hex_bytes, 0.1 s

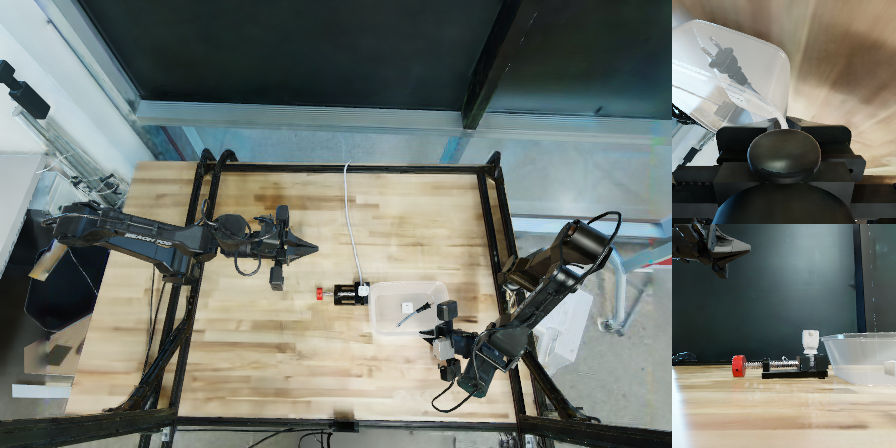R 225 988 137, -68 68 29, 6 44 -90, 3. Camera 1030, 0 91 42, 100 0 0

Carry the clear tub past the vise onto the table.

7D37DF7C5800800800FFF
